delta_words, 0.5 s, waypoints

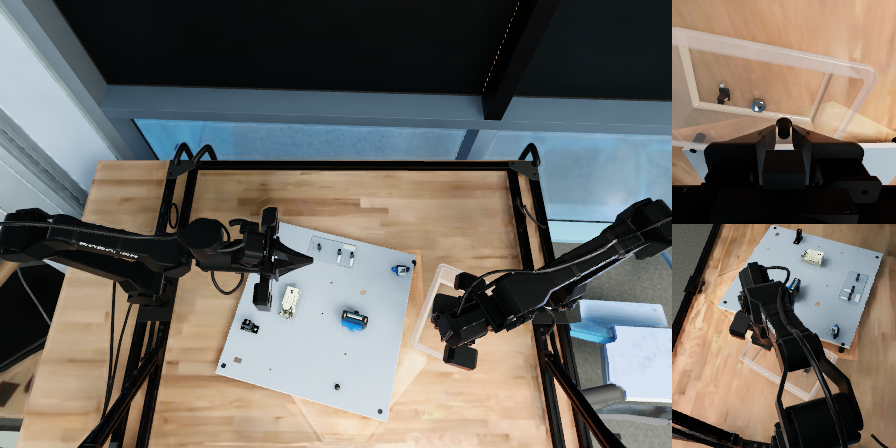R 233 965 221, -27 96 7, -25 0 -97, 15. Camera 1046, -1 90 43, 100 1 0

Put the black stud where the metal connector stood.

R left 52 up 20 near 7 tipaway 0 close 15
